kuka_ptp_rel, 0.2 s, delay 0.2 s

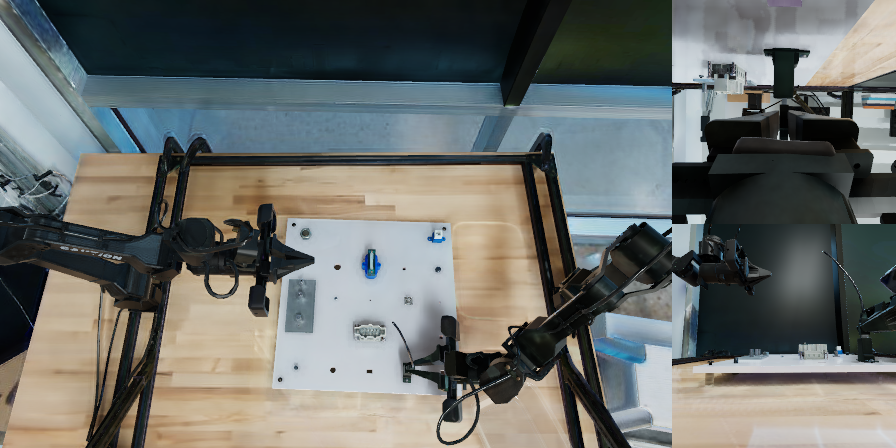R joints 40 97 25 44 41 17, 351 144 89, 93 -7 -37, 7 100 -3, 7. Camera 482 281 1044, 1 -42 -91, -100 0 -2

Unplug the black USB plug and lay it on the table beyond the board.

PTP_REL {A1 2.65, A2 0.30, A3 2.99, A4 -5.71, A5 7.09, A6 4.69}
GRIP(0.0)
